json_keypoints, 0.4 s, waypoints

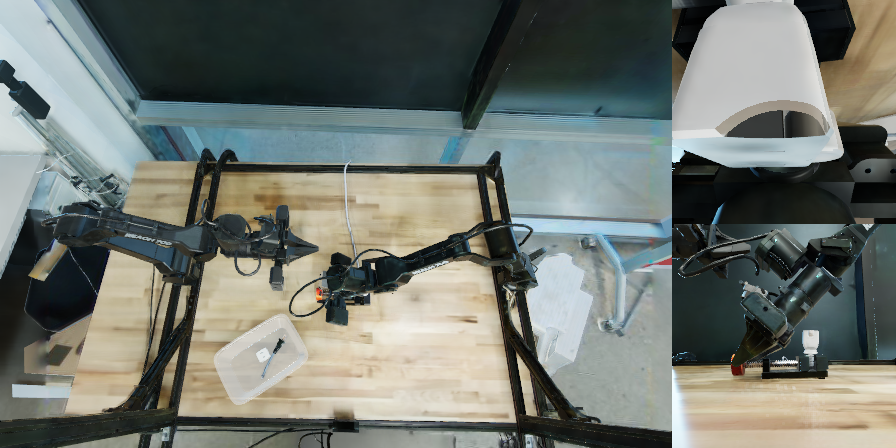R 529 51 28, 67 0 -74, 5 100 4, 43. Camera 482 298 1030, 1 -42 -91, -100 -2 0
{"arm": {"points": [448.0, 51.6, 116.9, 526.8, 19.6, 26.5, 530.2, 82.8, 29.4]}}

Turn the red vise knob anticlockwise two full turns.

{"arm": {"points": [448.5, 53.1, 116.3, 536.6, 30.6, 34.4, 522.4, 74.7, 21.1]}}
